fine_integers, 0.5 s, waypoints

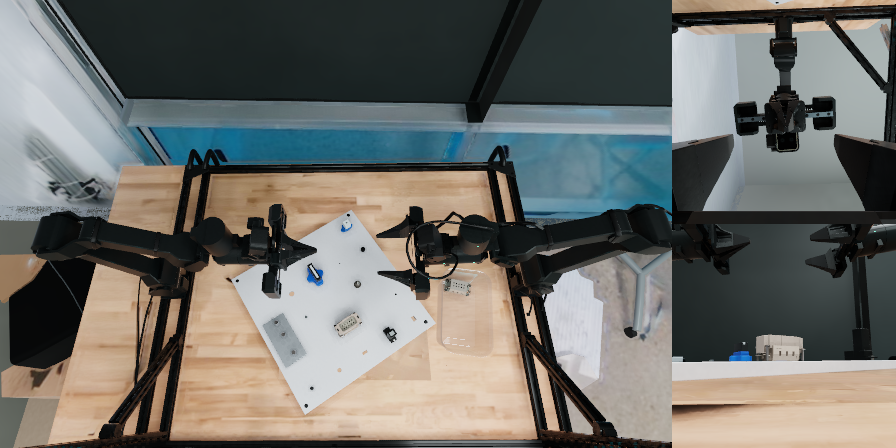R 395 8 262, 99 0 -17, 1 100 3, 78. Camera 478 300 1028, 2 -43 -90, -100 -1 -1
39502,801,26212,279,17396,215,7826

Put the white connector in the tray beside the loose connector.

41477,3818,22212,-1463,20998,-620,6662
